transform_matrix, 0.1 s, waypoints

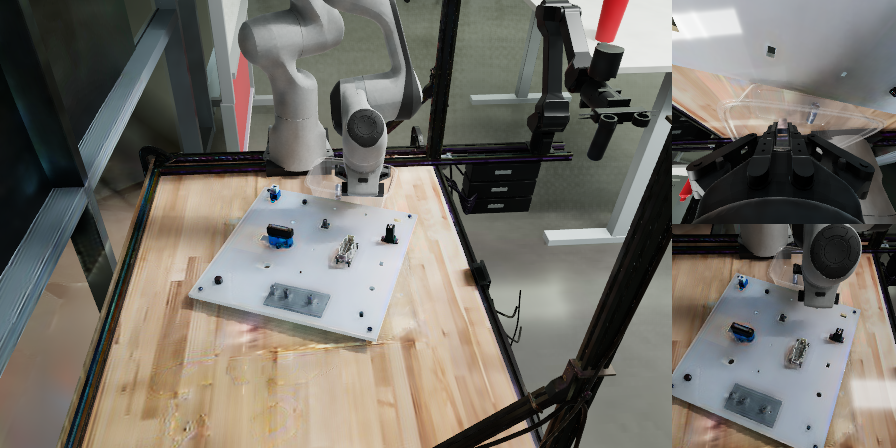R 176 152 60, -61 6 -79, -11 -99 0, 16. Camera 1304 16 845, -78 5 -63, 7 100 0
matrix: 0.786 -0.108 -0.609 0.176 -0.088 -0.994 0.063 0.152 -0.612 0.004 -0.791 0.060; gripper: 0.016

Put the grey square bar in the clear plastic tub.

matrix: 0.805 -0.108 -0.583 0.178 -0.087 -0.994 0.064 0.154 -0.587 -0.001 -0.810 0.055; gripper: 0.036
